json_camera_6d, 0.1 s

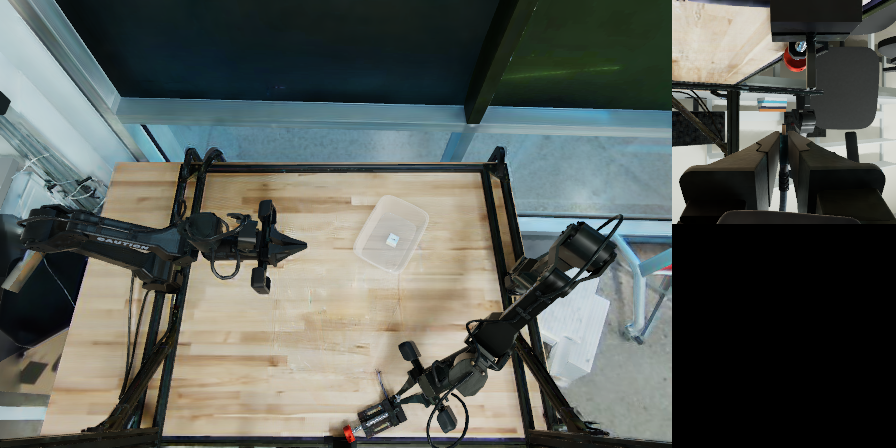R 132 375 854, -81 54 22, 44 81 -38, 6. Camera 1049, -1 -42 -91
{"arm": {"position": [0.132, 0.375, 0.854], "rotation": [0.387, 0.211, 0.898, 0.440, 0.813, -0.381], "gripper": 0.006}}

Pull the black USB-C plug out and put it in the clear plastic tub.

{"arm": {"position": [0.133, 0.345, 0.860], "rotation": [0.461, 0.199, 0.865, 0.402, 0.822, -0.403], "gripper": 0.000}}
